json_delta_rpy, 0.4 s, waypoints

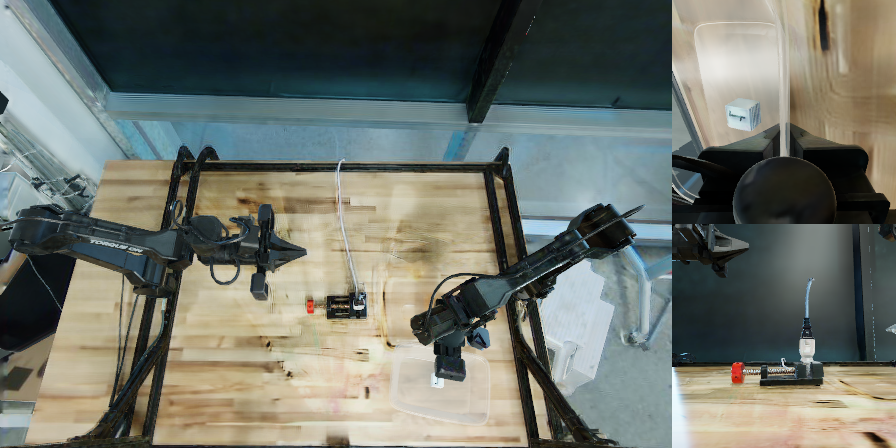R 230 168 59, 6 37 -93, -15 -92 -37, 3. Camera 472 302 1043, 0 -42 -91, -100 -1 0

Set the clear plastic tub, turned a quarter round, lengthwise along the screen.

{"arm": {"position": {"x": 7.8, "y": 16.1, "z": -6.0}, "rotation": {"roll": 0.1, "pitch": -0.2, "yaw": 7.4}, "grip": 0.00}}
